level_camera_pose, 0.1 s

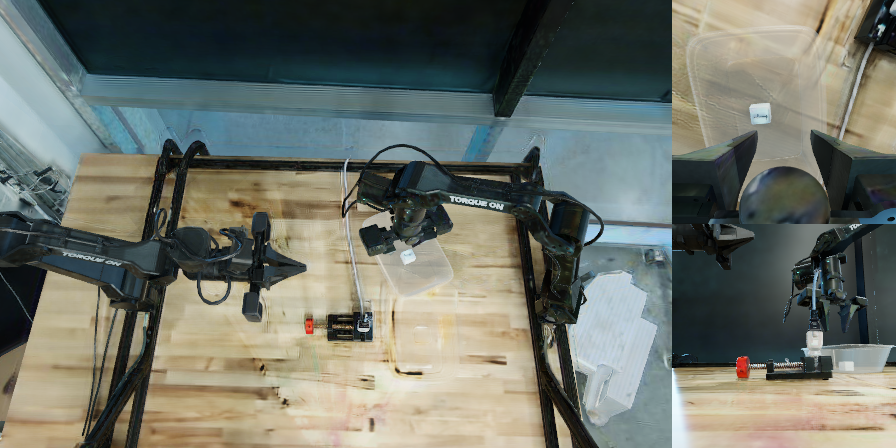R 147 970 372, 1 99 -14, -95 -4 -32, 50. Camera 1082, 0 91 40, 100 0 0
R537742343501599486405496468050

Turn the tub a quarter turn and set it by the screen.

R540744346501600491407497463050
